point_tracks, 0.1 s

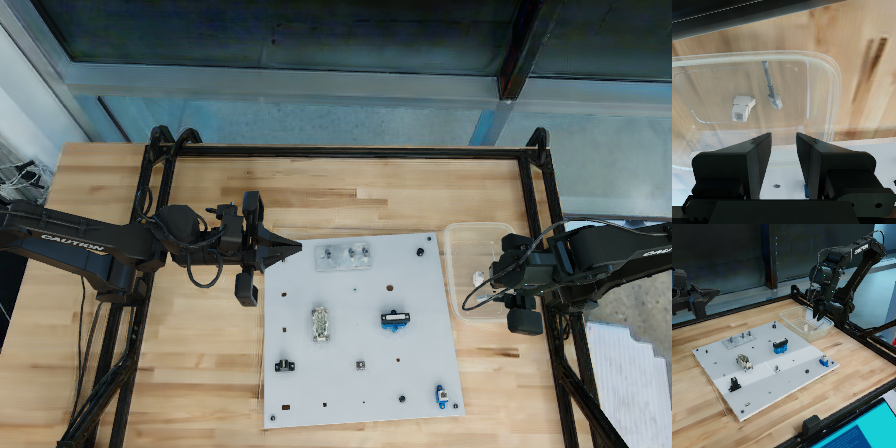R 323 137 975, -33 37 87, -7 91 -42, 23. Camera 1028, 0 -43 -90
0: (540.5, 276.3, 0.871)
1: (497.9, 282.8, 0.984)
2: (499.3, 303.7, 0.966)

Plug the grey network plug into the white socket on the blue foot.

0: (541.0, 273.8, 0.878)
1: (498.7, 280.8, 0.991)
2: (500.1, 301.8, 0.972)
